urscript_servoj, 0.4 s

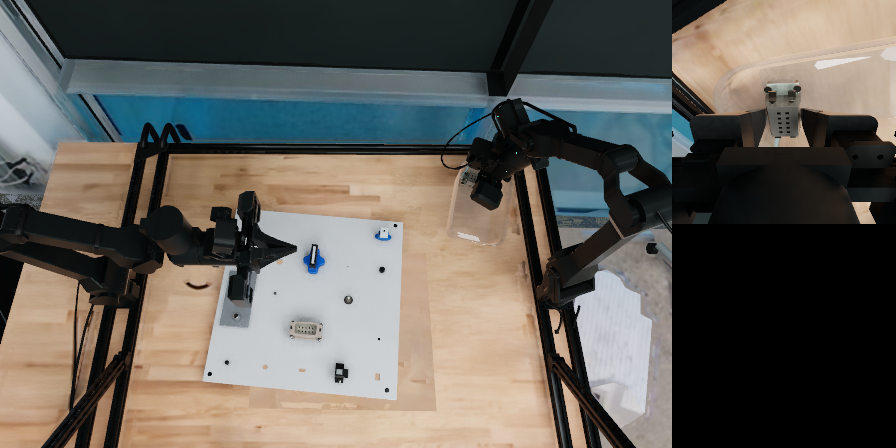R joints -71 91 48 -33 -12 -45, 131 -270 35, 27 -15 -95, 41 91 -3, 34. Camera 465 308 1028, 0 -42 -91, -100 -1 0
servoj([-1.2343, 1.5825, 0.8353, -0.5847, -0.2061, -0.7888])
rq_move(146)

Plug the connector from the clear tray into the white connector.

servoj([-1.2410, 1.5652, 0.8520, -0.6178, -0.2075, -0.7979])
rq_move(255)
